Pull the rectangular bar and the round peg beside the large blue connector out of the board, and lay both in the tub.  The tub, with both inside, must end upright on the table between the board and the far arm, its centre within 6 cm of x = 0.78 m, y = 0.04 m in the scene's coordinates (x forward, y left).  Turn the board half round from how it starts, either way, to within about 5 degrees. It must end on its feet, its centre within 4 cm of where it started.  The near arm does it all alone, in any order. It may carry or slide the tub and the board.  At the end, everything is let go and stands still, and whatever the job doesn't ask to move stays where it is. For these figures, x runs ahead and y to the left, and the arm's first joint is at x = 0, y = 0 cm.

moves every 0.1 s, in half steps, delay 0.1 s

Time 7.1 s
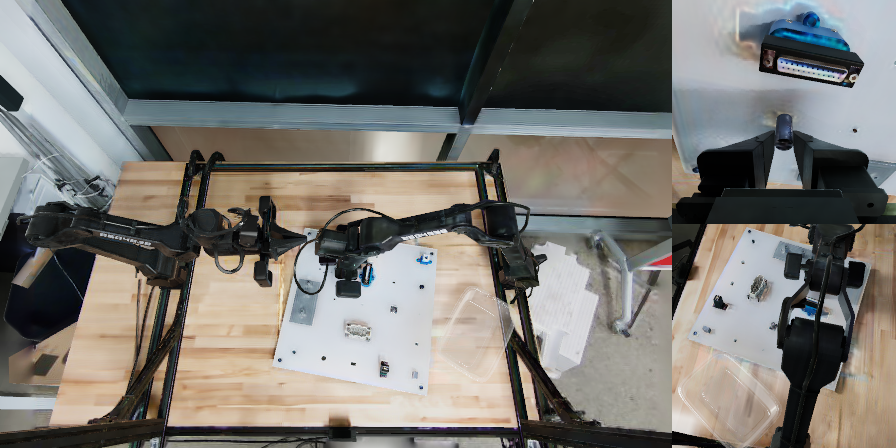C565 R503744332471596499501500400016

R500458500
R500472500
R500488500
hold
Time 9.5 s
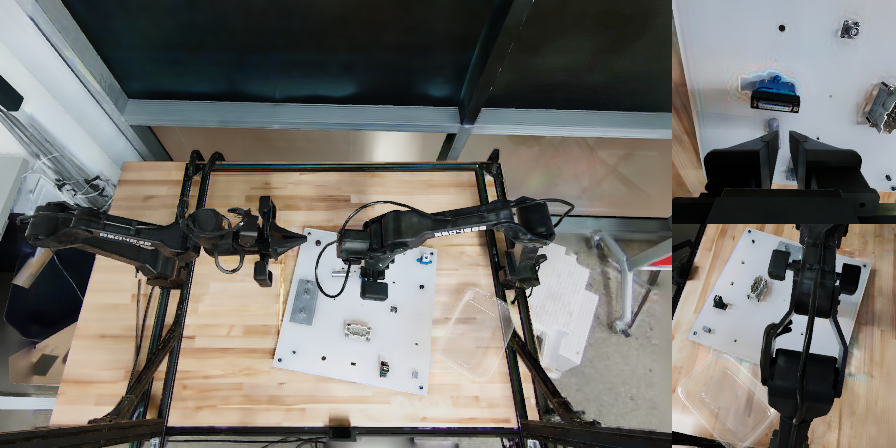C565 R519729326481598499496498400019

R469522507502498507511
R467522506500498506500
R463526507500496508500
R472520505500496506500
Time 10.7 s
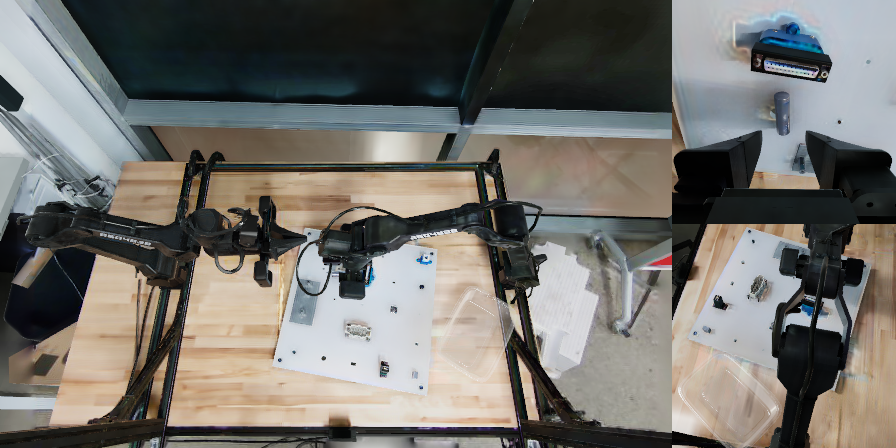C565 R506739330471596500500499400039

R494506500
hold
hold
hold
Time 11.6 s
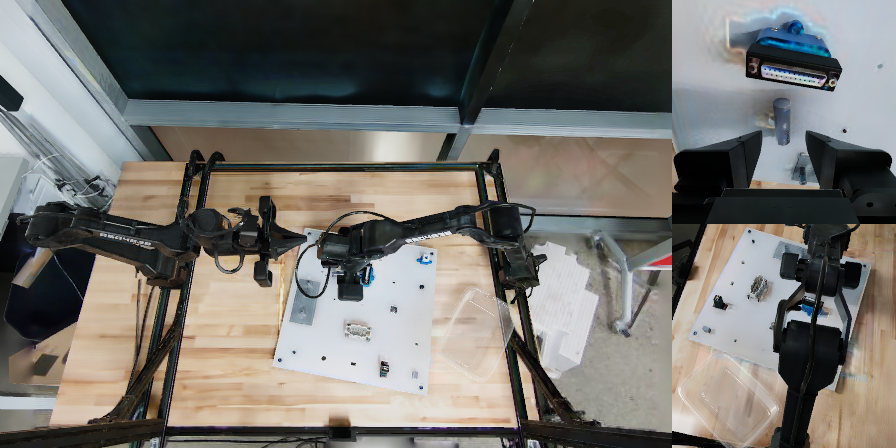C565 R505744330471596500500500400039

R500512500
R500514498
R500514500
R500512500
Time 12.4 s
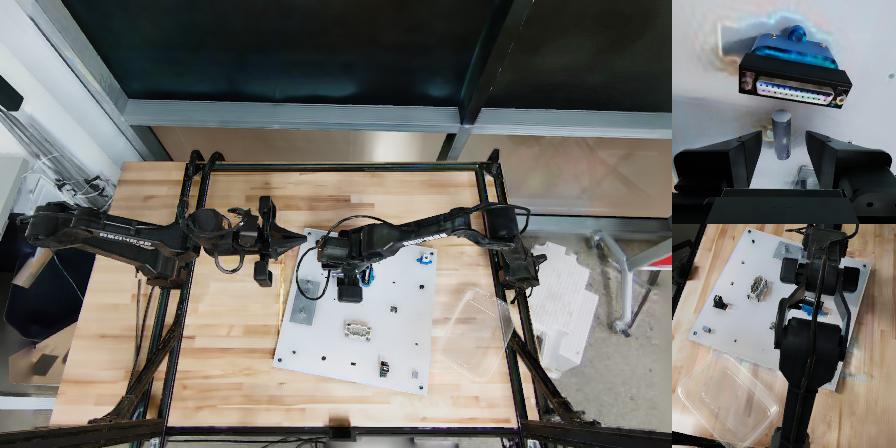C565 R505749330471596499500500400033

R502502499500500500473
R500500500500500500485
R502502500500500500485
R500500500500500500485
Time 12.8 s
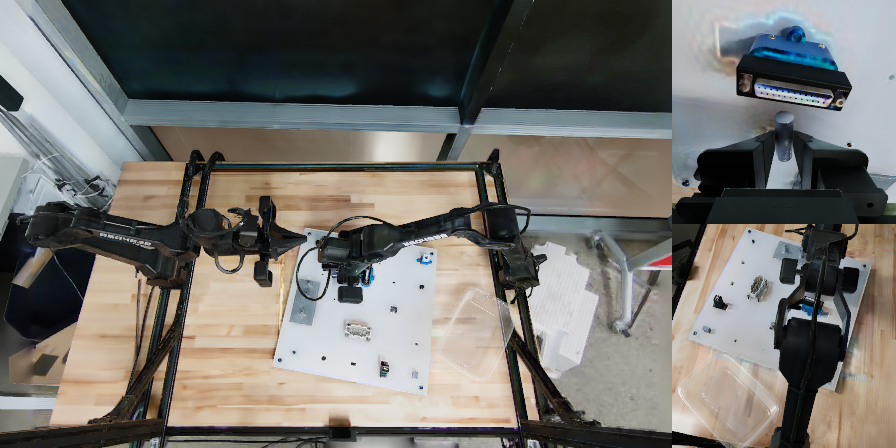C565 R505749329470595499501500400015

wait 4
R502478500
R500456500
R500446500
R500448500
R502470500
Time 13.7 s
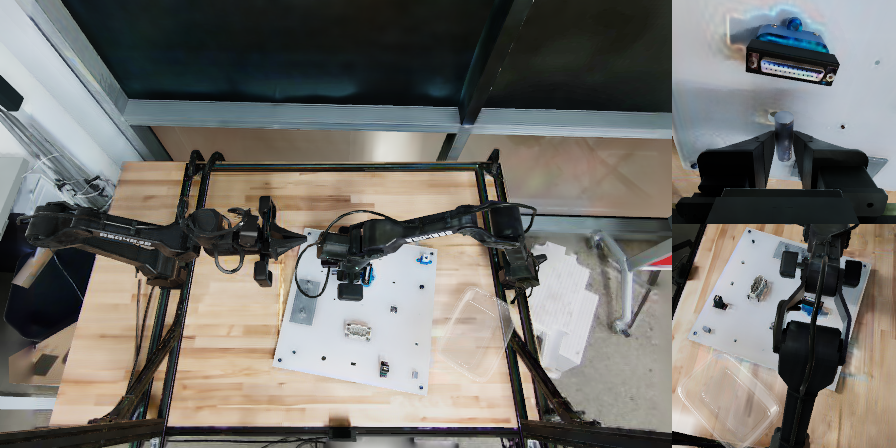C565 R504742329471596499500500400015

R500488500
hold
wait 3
R527480490500492498490
R556462481500486498490
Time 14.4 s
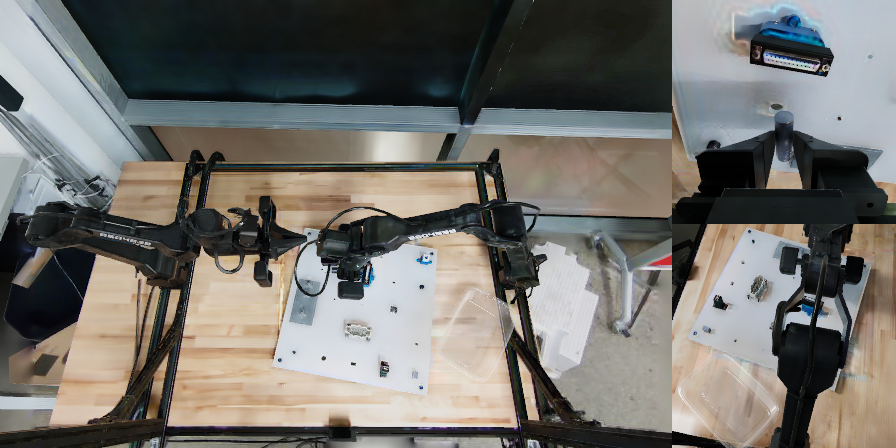C565 R505738329471596499501500400015

R570466476500482498490
R570480474501480496490
R570488476503478497490
R570494476503478497490
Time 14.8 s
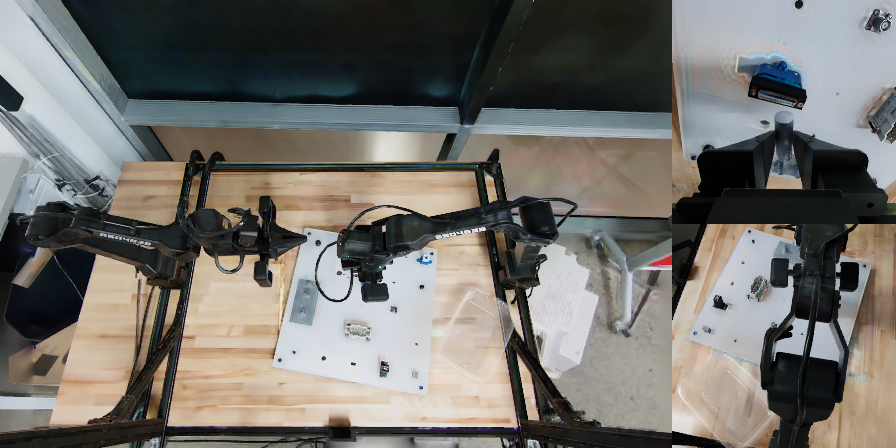C565 R518732325473596497513500401015

R570498474501478496490
R570502474501478496490
R548502483500484498490
R548502483500484498490
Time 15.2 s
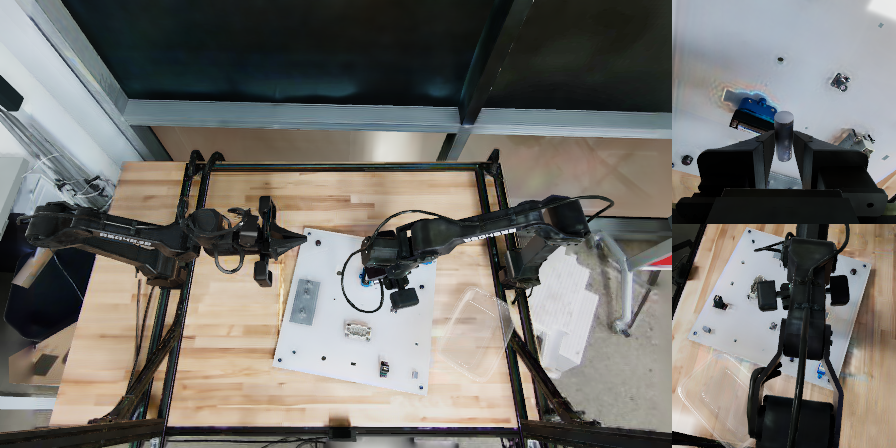C565 R532731321476597494528501404015

R559500480501482496490
R570502474501478496490
R546500483500484498490
R547502485500486498490
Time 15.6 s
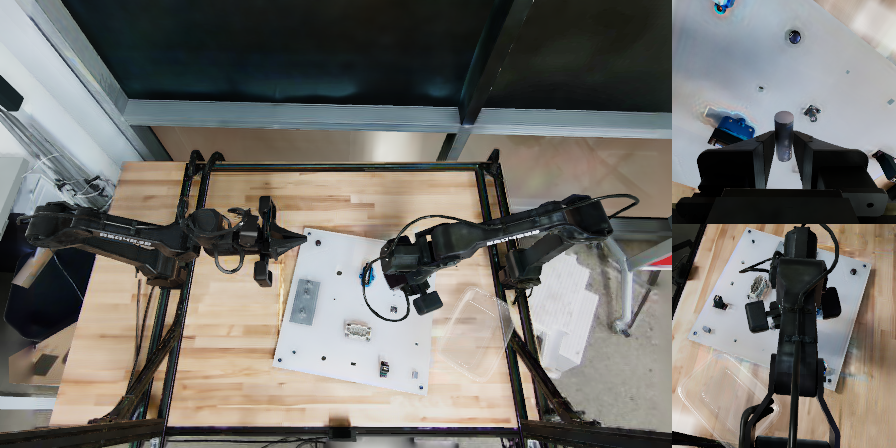C565 R543731317479597491540500408015

R559500480501482496490
R572502475503476495490
R548502483501484496490
R548502483500486498490
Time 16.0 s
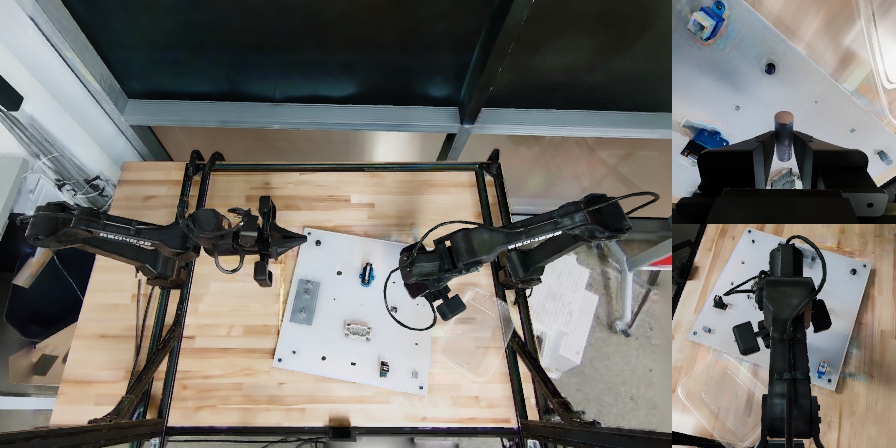C565 R554731313482598490551500414015

R558502482500482498490
R572502475503476497490
R548500483502484499490
R548500483500486498490
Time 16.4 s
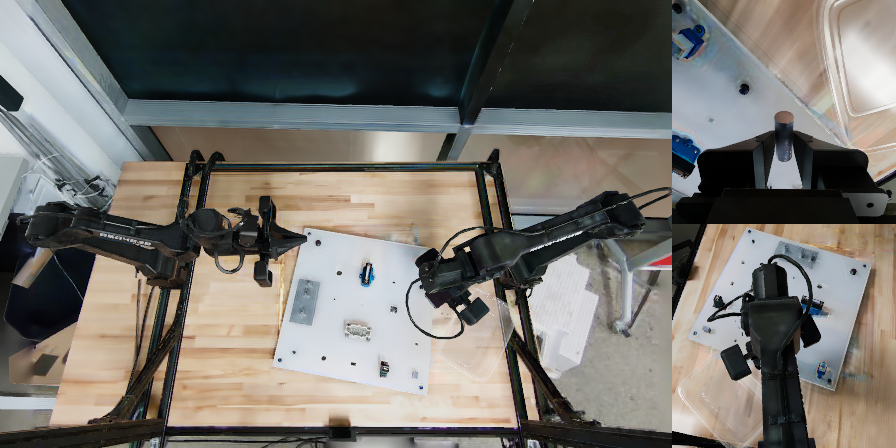C565 R565731309485598488561500421015

R558500482501482496490
R572502475501476494490
R549502486501486496490
R547506485500486498490
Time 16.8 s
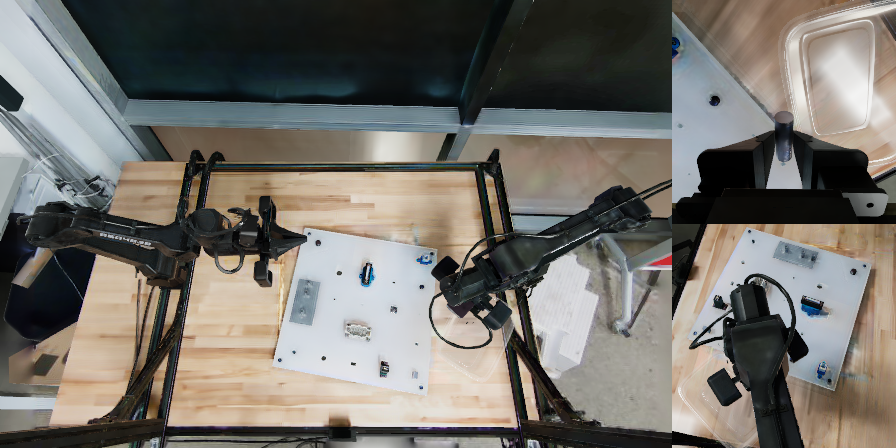C565 R576731305489599487571499429015

R558510482502482499490
R570514476503476497490
R554534483503480497490
R540554487501484496490
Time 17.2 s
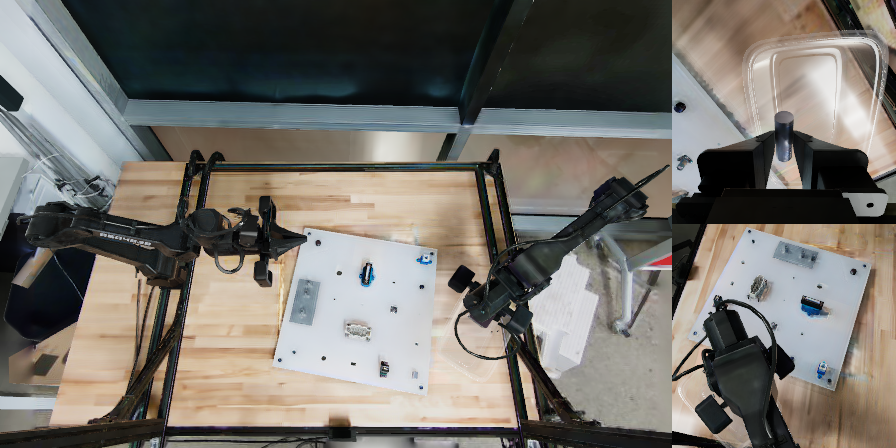C565 R587733302492599487579499439015

R527550492500490498490
R512552495500492500490
R505564497
R502550499500496498490
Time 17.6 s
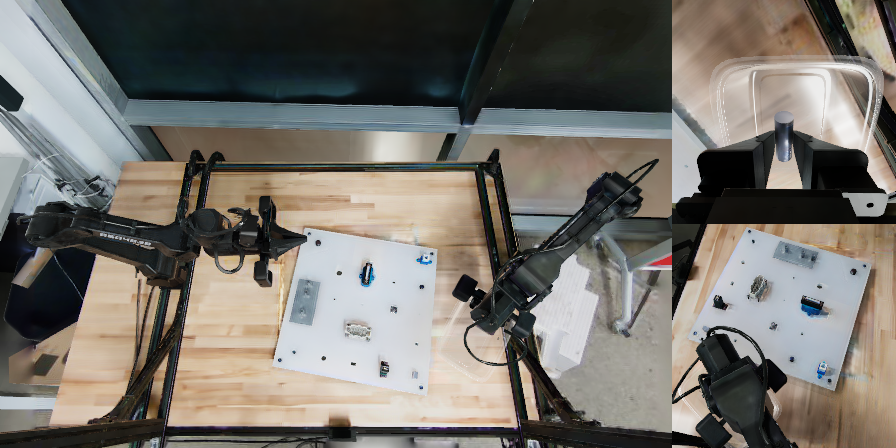C565 R592744301494599487583498445015

R500540500
R499542498
R500532498500500502517
R500510498500500500517
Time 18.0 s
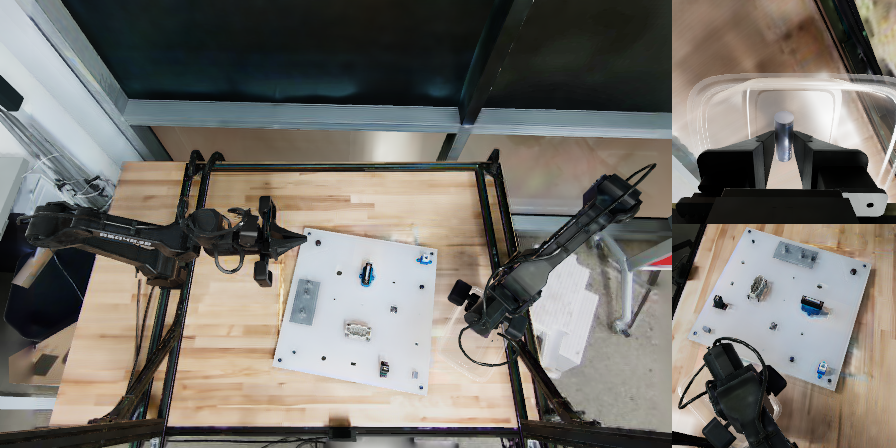C565 R592753301494599487584498446016

R500500500500500500515
hold
hold
hold
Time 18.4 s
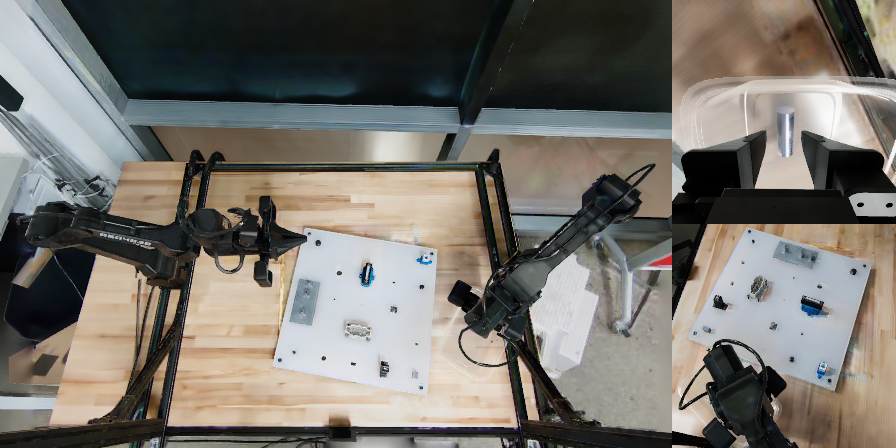C565 R592753301494599487584498446032

hold
R500478500
R500456500
R500440500
R501436502
R500444500
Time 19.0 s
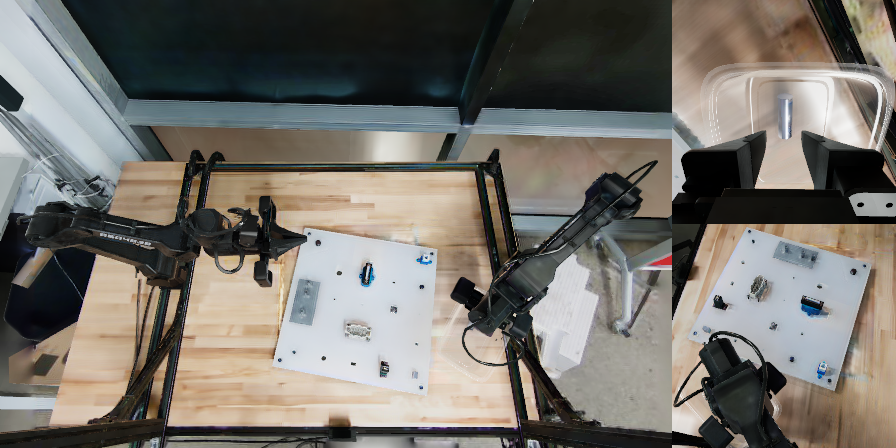C565 R592745301494599487584498446032

R502456500
R500478500
R498492500
hold
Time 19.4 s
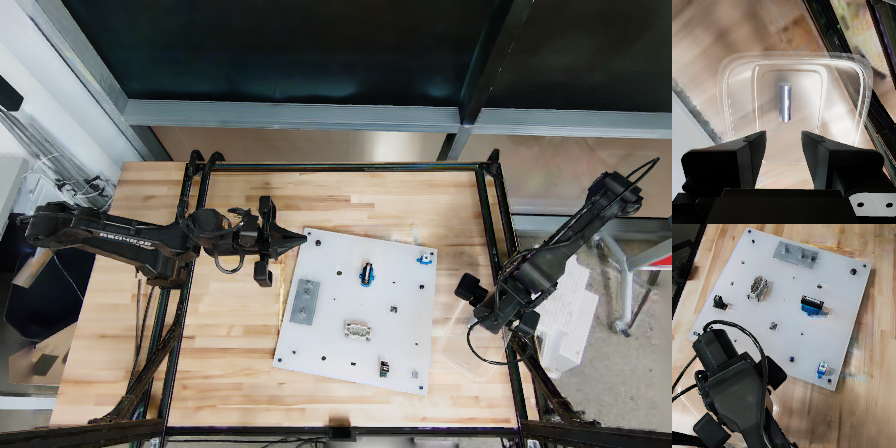C565 R592738301494599487584498446032

hold
R480486482502494499500
R459472467505486497500
R464474470504486499500
R462486470504486499500
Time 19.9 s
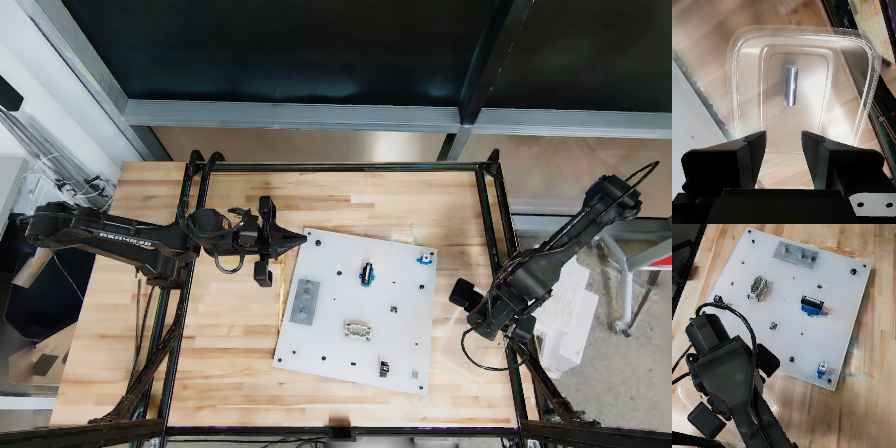C565 R587734297495599489587498451032

R454492462507486498500
R445490455507484498500
R445492455507484498500
R445496455505484497500
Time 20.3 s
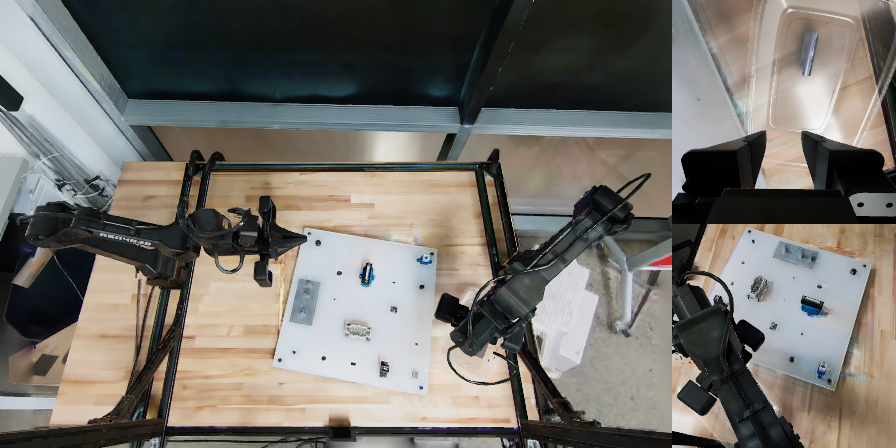C565 R578732289499600492591498460032

R443496455505484497500
R443498455507486498506
R443498455507486498506
R445498455507484498500
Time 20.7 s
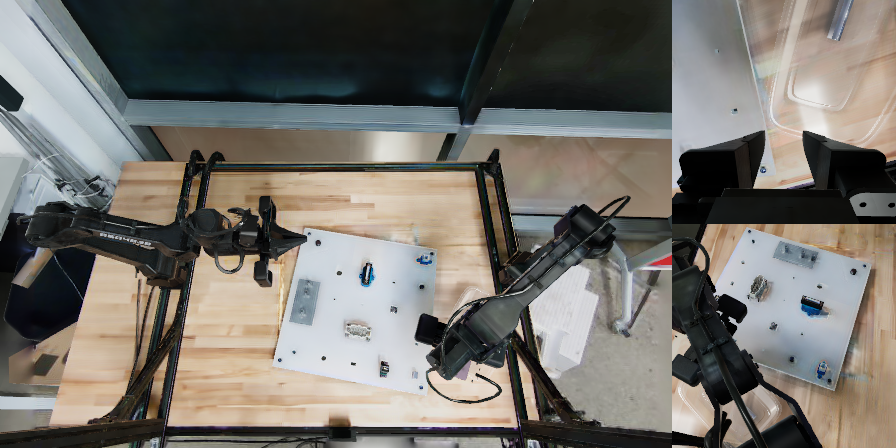C565 R567732280501600496595498469035

R447502456505486497500
R452510461505486497500
R459510467504488499500
R469508476504490499500
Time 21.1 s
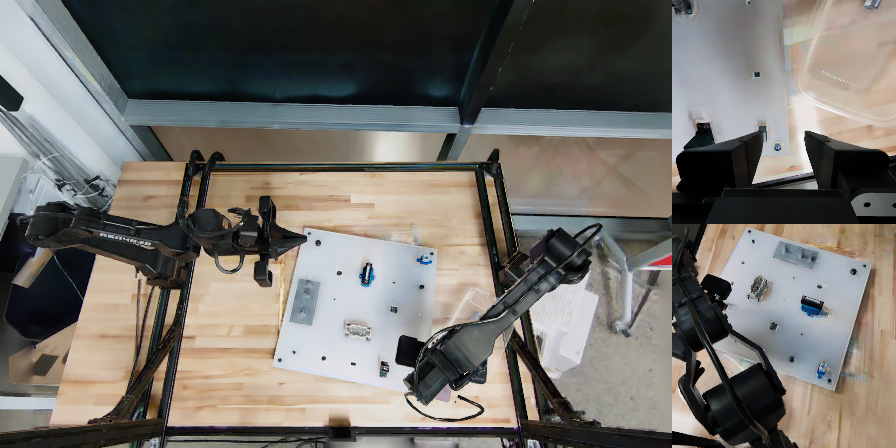C565 R557733271504600500598496479037

R483504487
R490510491
R490516491500498500500
R488516489502496499500
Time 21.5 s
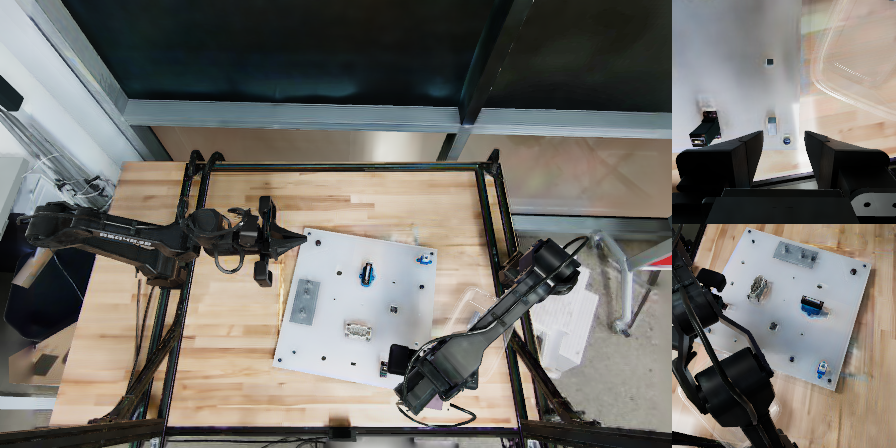C565 R553735269504600502598496482037

R490512491
R493510494
R495510497
R493510494500498500500
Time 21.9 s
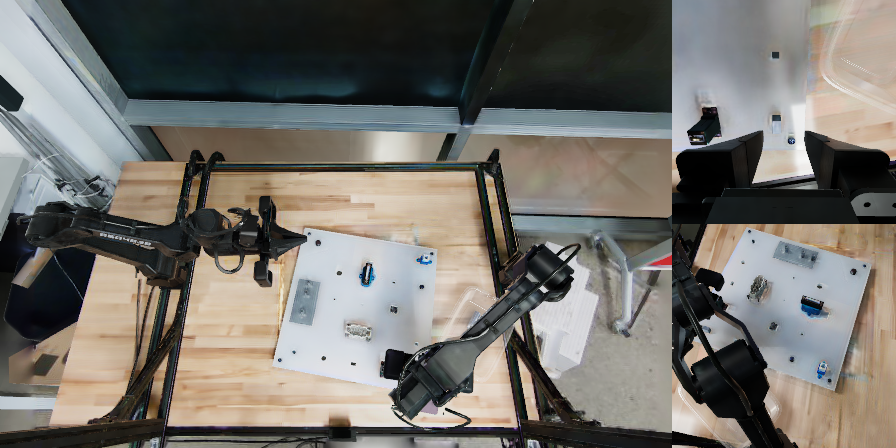C565 R552738267505600502599496483037

R493510494
R495508495
R496504499
hold
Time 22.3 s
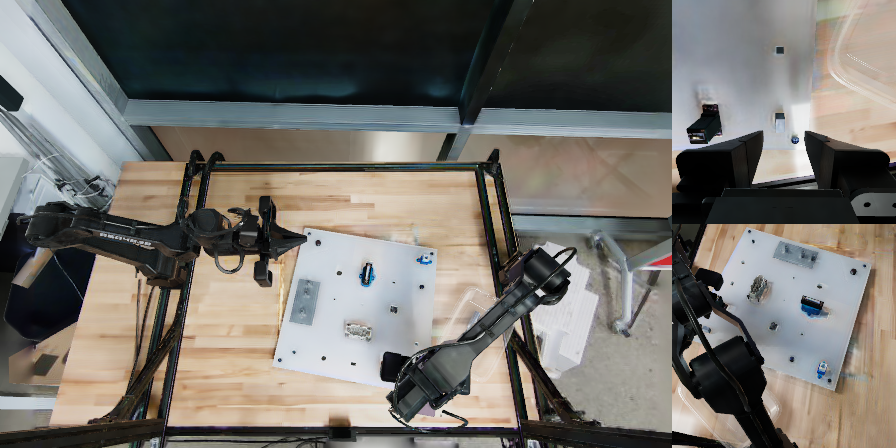C565 R551739266505600502599496484037

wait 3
R500514498
R498526500
R498530500
R500520500
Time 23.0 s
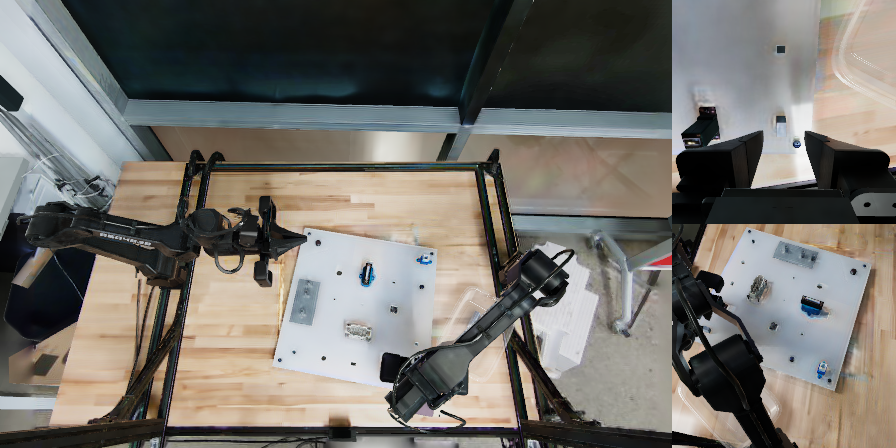C565 R550743266505600502599496484037

R500516498
R499514498
R498512500
R500512500
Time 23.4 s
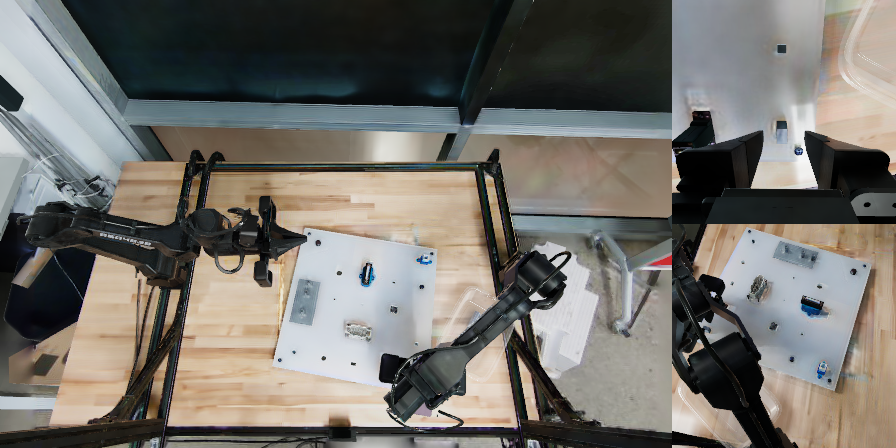C565 R550746266505600502599496484037

R500512500
R500512498
R502510500
R500504500502500500463
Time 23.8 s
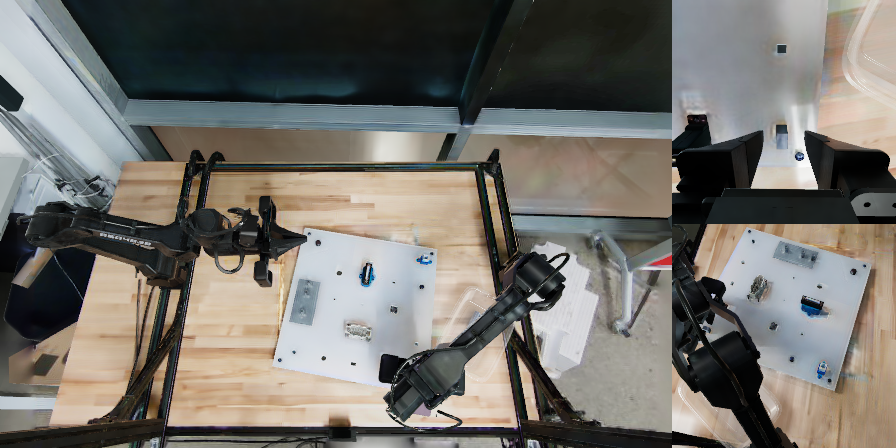C565 R550748266505600502599496484037

R500500500500500500463
R500500500500500500475
R502500500500500498491
R502500499500500500491
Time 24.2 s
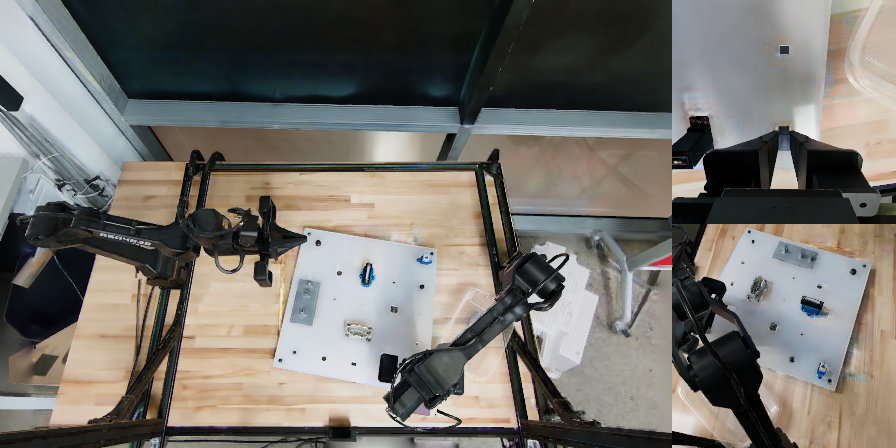C565 R550749266504600503599496484010

R500500498500500500491
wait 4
R500488500
R500476500
R498466500
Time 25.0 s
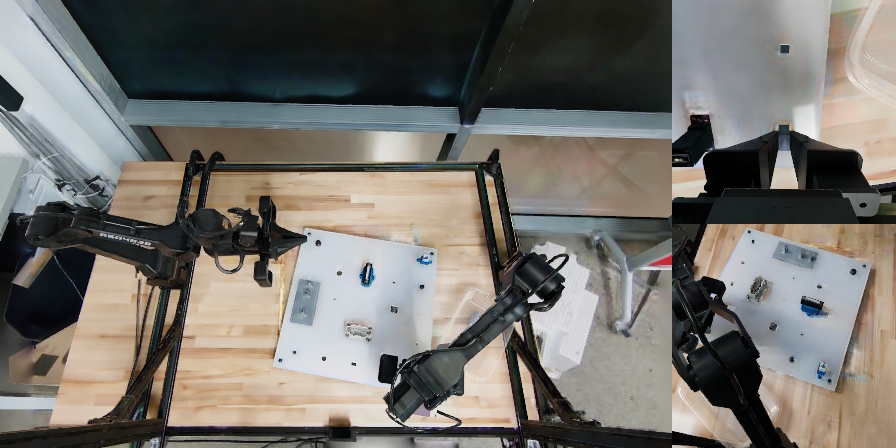C565 R550748266504600503599496484010

R500464500
R500462500
R500460500
R500474500
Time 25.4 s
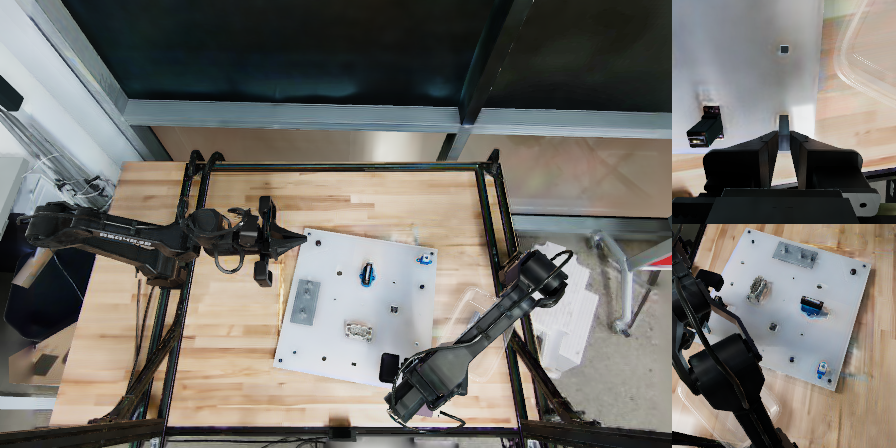C565 R550741266505600503599496484010

R500490500
hold
hold
R513470507491504504491
R525438515483510508491
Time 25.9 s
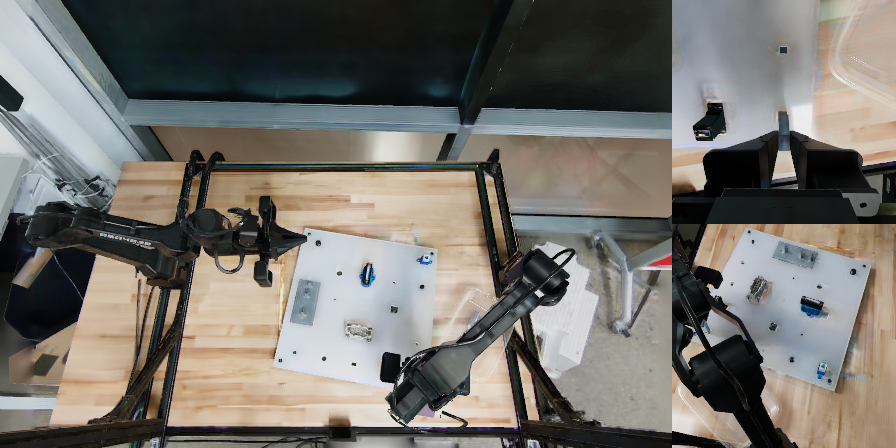C565 R550738266504600503599496484010

R543446525475516510491
R551466534470520511491
R559488538468520513491
R557494537468520513491
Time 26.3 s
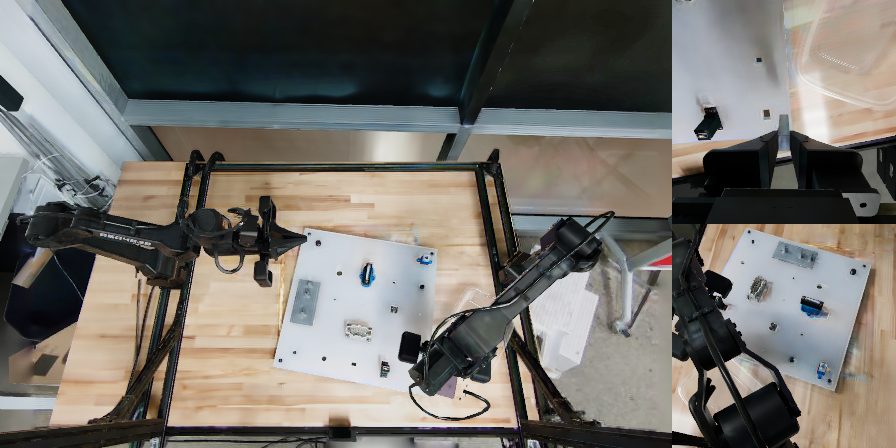C565 R559728272496599485597500474010

R559502538468520513491
R559500538468520513491
R559508538468520513491
R559514536468520513491
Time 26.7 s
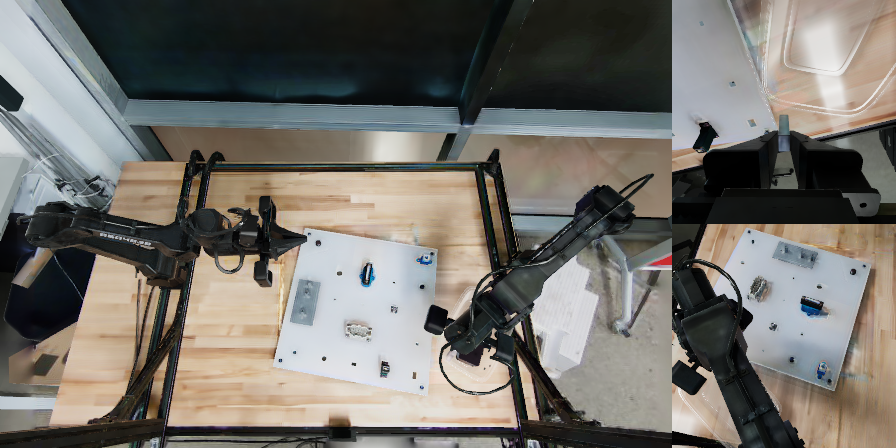C565 R571728279484592465592501460010

R553532534470518511491
R546542530473518510491
R528532519484510506491
R515540508491504504491
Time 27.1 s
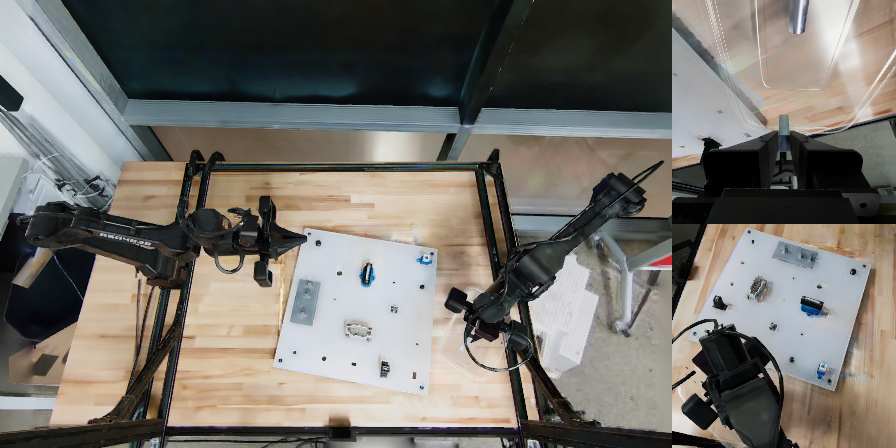C565 R581734286472583452586499449010

R509554504493504504491
R509568506493504502491
R505562503496504501491
R501536502
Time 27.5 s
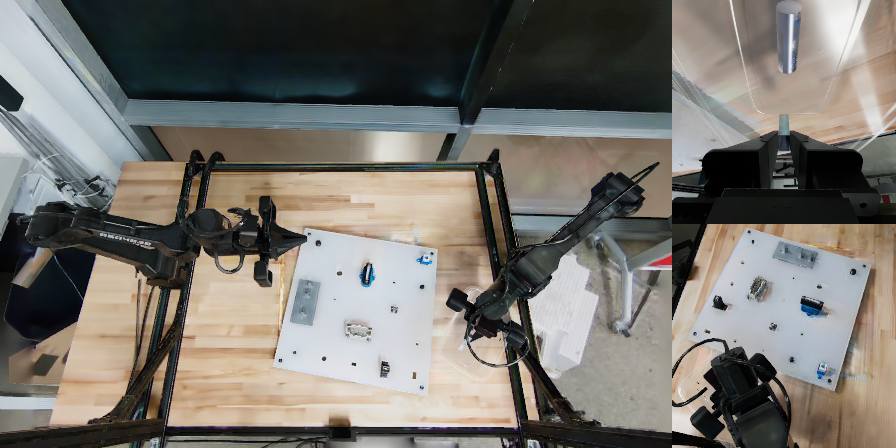C565 R583745287469580448584499447010

R502512500500502500525
R500500500500500500525
R500500502500500500520
hold
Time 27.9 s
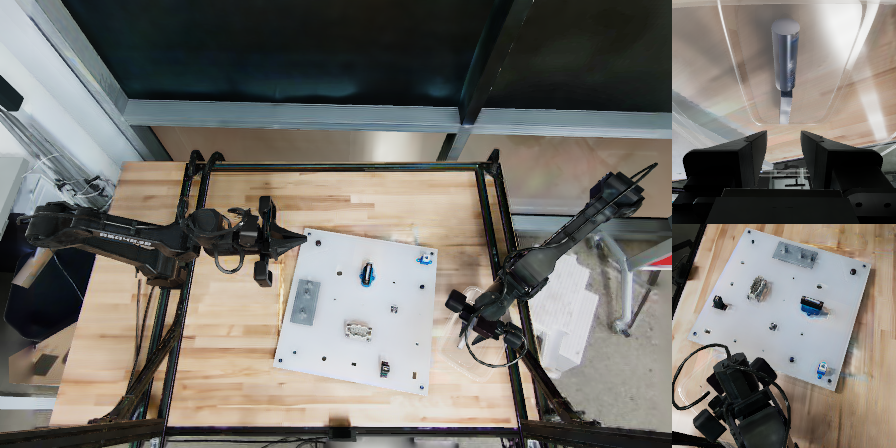C565 R583748287468579448584498446032

hold
hold
hold
R500476500
R500452500
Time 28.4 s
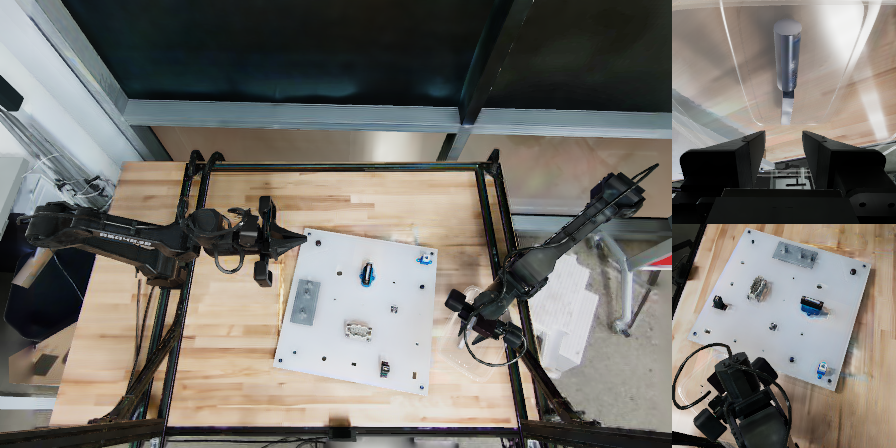C565 R583747287468579448584498446033

R500446500
R500450500
R500472500
R500490500
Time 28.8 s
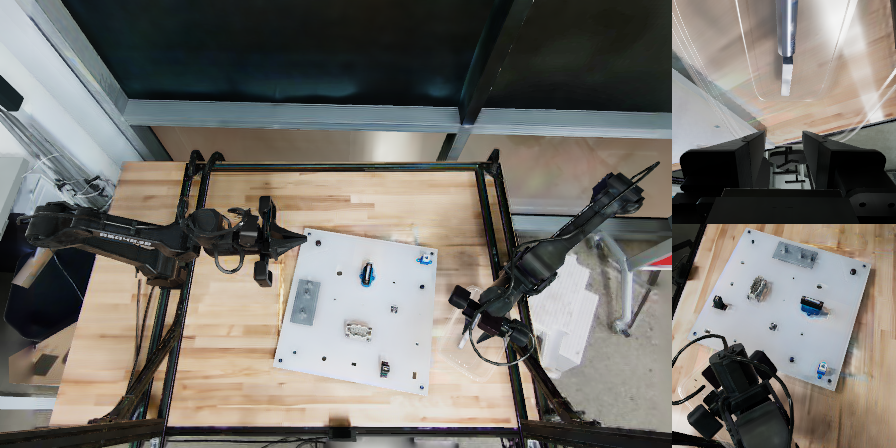C565 R583737287468579448584498446033

hold
hold
R495502528493500496500
R489502553485502494500
R494502540489500495500
